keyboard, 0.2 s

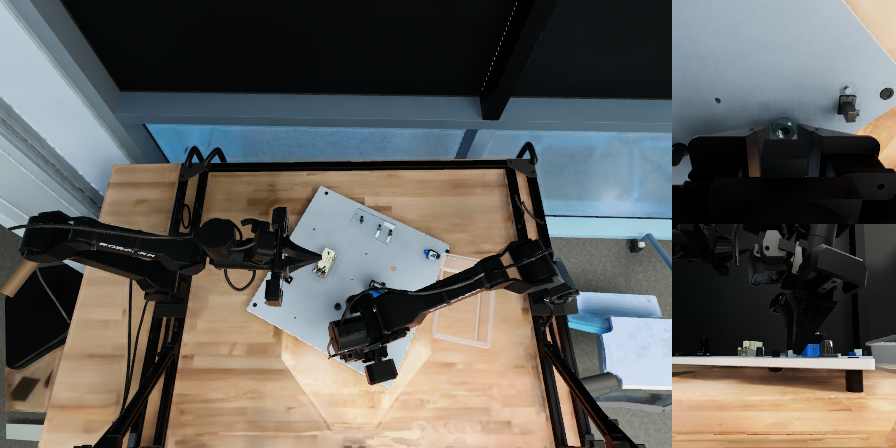R 43 1008 177, -20 98 -4, 26 1 -97, 22. Camera 1054, -2 90 43, 100 2 0

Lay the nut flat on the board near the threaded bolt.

> x15
